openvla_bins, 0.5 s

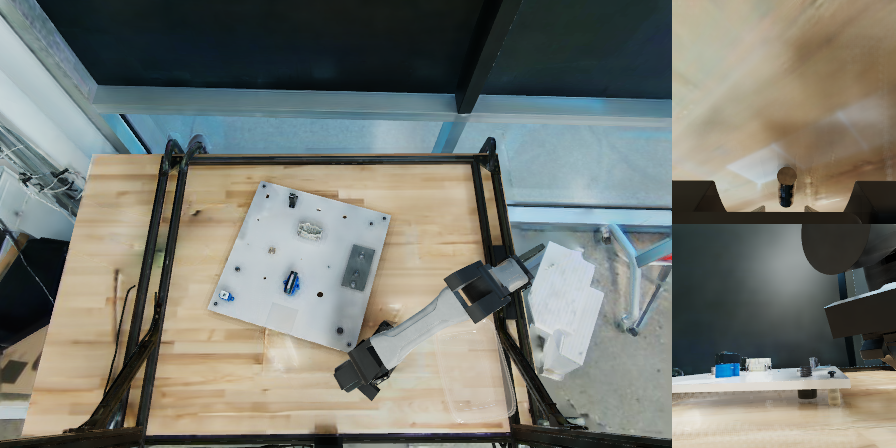R 161 259 1029, 28 11 95, -76 -58 29, 34. Camera 1081, 1 -39 -92

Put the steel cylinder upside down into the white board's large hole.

128 128 127 128 127 128 115
